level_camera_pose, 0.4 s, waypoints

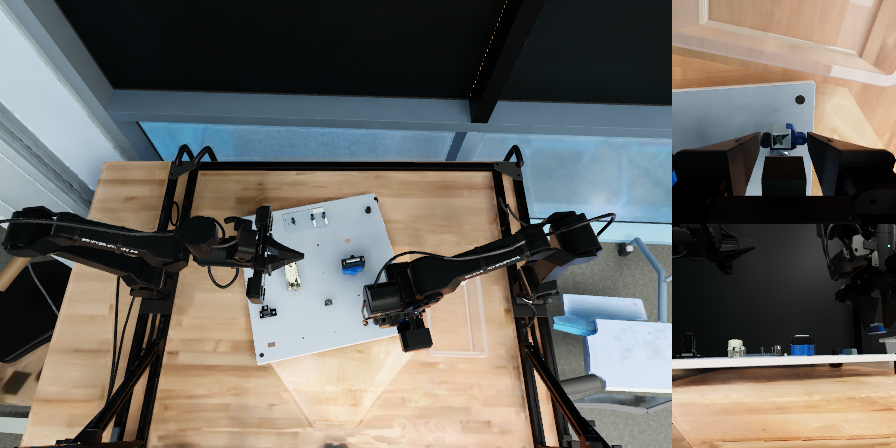R 138 972 235, -7 100 -1, 17 0 -99, 42. Camera 1053, -1 90 43, 100 1 0
R535743309493600499517500401042

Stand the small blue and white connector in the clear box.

R562740304494600499499499400000
